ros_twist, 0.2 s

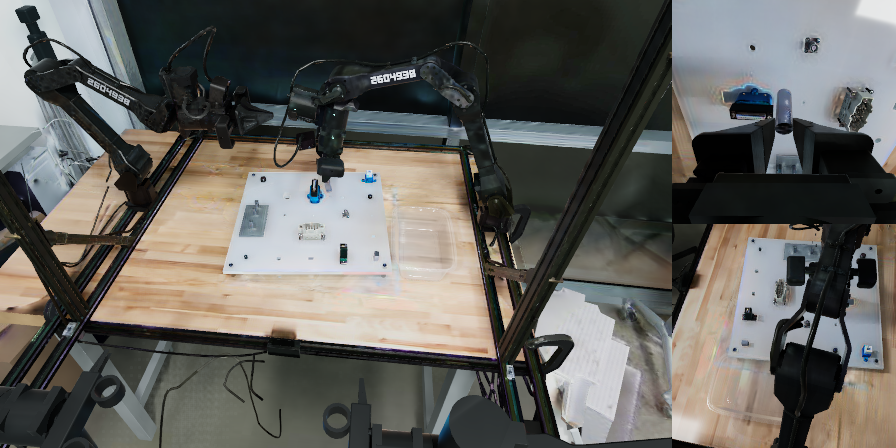R 423 -22 131, 16 5 -99, -16 99 3, 16. Camera 308 821 760, 8 -73 -68, -99 -11 0

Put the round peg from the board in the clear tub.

twist: {linear: {x: -0.141, y: 0.039, z: 0.004}, angular: {x: -0.03, y: 0.27, z: -0.08}}
gripper: {position: 0.000}
